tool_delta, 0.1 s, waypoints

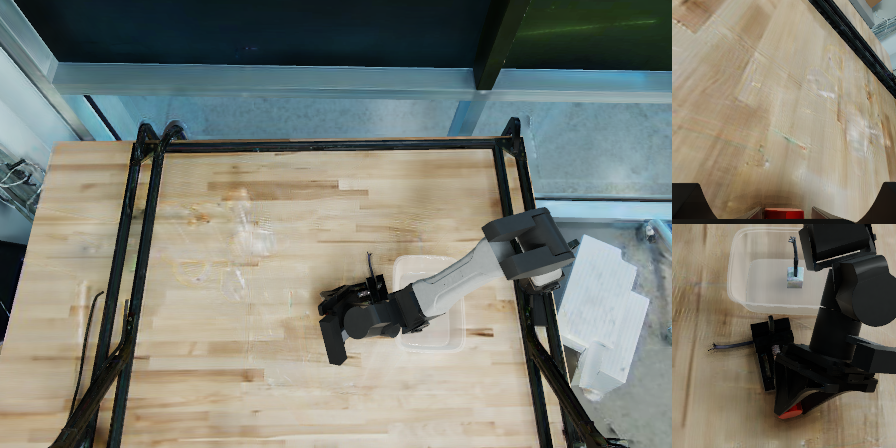R -18 1049 269, -80 56 23, -21 -62 75, 43. Camera 1076, 0 92 40, 100 0 0

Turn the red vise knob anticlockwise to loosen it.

R500500500500501501475
